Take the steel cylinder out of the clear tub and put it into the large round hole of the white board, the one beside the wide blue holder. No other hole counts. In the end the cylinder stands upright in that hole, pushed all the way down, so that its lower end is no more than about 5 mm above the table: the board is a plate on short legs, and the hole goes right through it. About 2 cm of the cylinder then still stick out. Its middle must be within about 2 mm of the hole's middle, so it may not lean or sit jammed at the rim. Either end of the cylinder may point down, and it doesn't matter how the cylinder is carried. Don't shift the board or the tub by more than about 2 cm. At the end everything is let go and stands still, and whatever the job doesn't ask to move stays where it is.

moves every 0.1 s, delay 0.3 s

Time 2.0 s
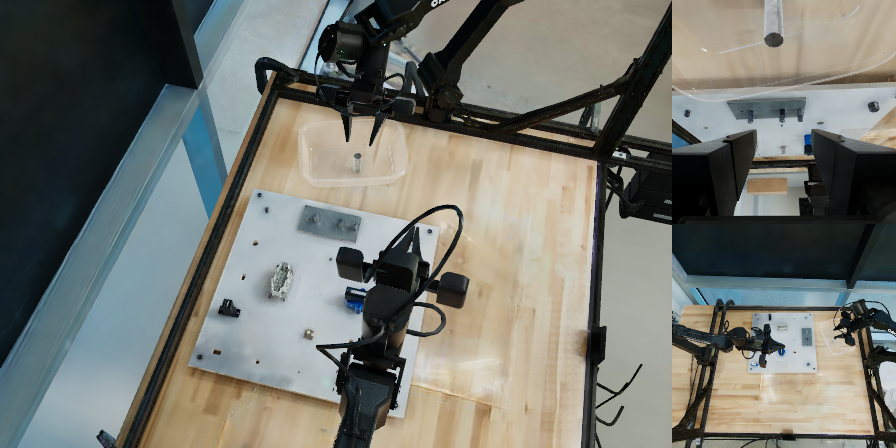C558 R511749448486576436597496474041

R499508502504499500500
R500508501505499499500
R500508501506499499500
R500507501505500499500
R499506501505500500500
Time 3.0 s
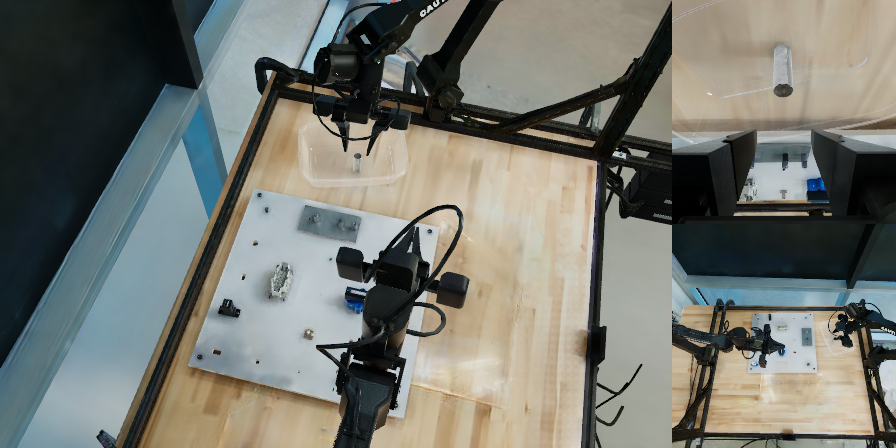C558 R510758451489586450597498475041

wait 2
R501507502
R502513505
R502515505
R502513503
R501511502
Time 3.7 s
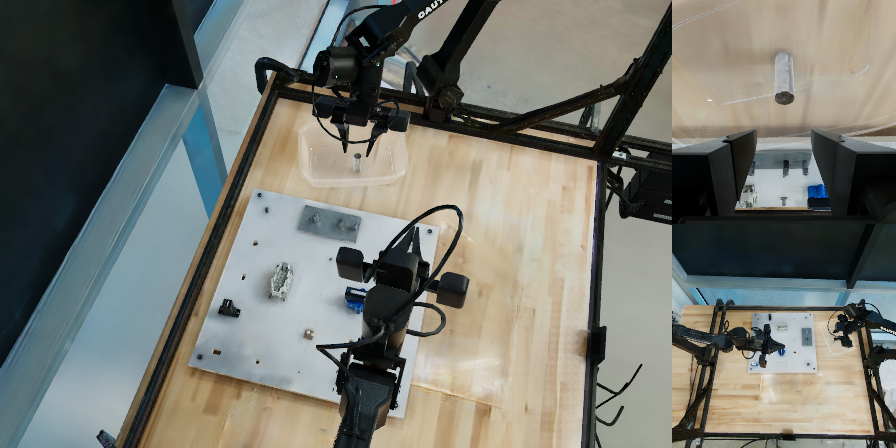C558 R510760451489587451597499476041

R500509501
R500504500
R501504501
R500506501
R500507500
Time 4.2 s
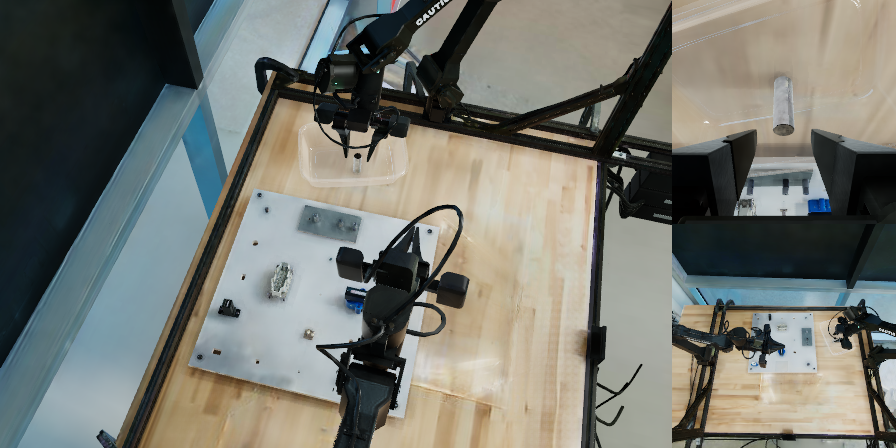C558 R511766453489587451597499476041

R500506500
R500503500
R500502500
R500502500
R500502500500501500460
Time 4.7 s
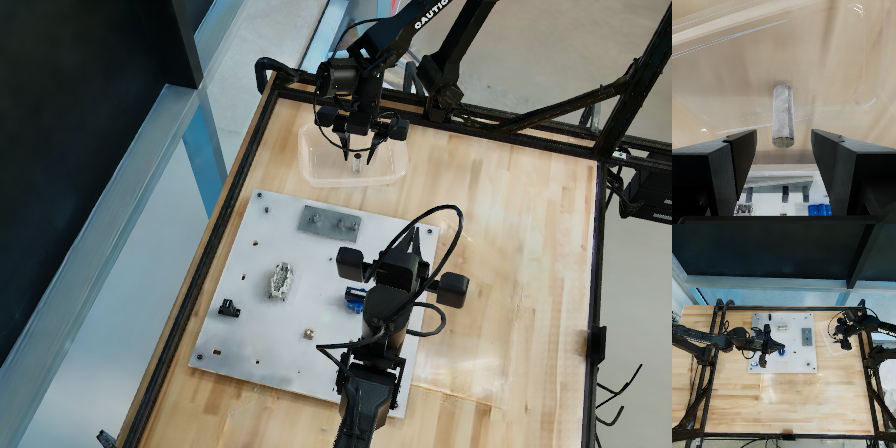C558 R511768453489587451597499476041

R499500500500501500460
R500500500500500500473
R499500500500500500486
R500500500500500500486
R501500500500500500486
